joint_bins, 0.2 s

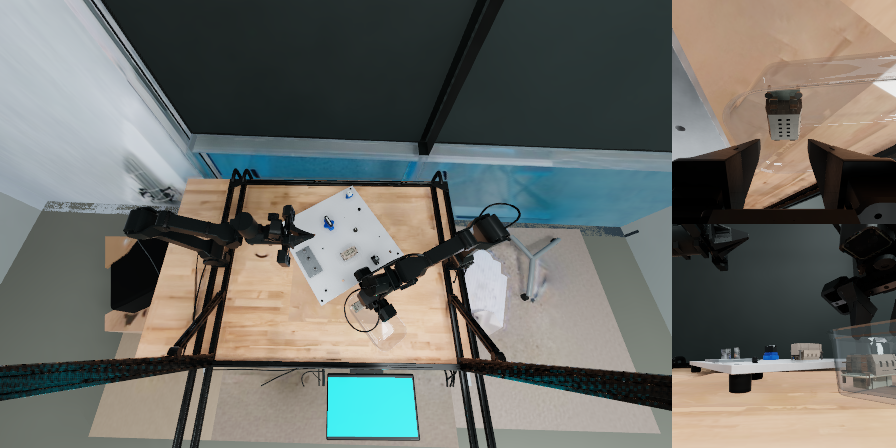R joints 23 97 56 -20 -4 -7, 358 165 67, 43 26 -87, -51 86 0, 40. Camera 458 314 1038, 1 -42 -91, -100 -2 0

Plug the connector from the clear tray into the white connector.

129 132 126 135 128 128 129
